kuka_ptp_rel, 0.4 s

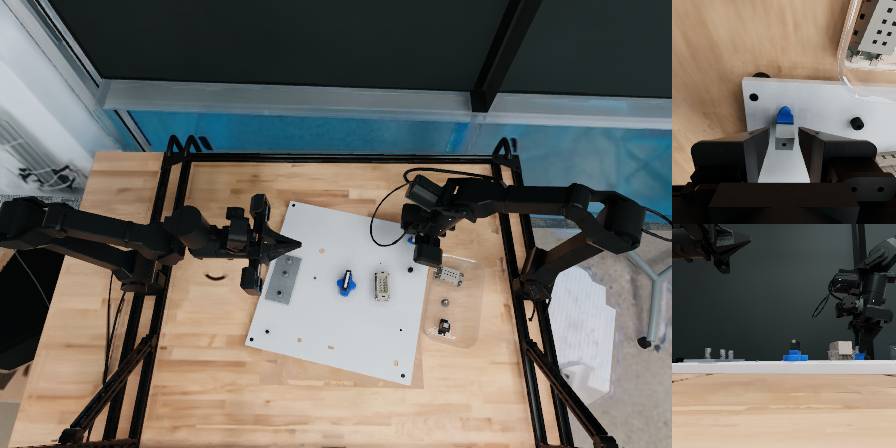R joints -25 84 48 -39 -4 -15, 266 -110 58, 26 -4 -96, 16 99 0, 27. Camera 456 307 1022, 1 -42 -91, -100 -2 0

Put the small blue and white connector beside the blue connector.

PTP_REL {A1 0.08, A2 -0.67, A3 1.65, A4 -2.42, A5 0.13, A6 0.04}
GRIP(0.0)
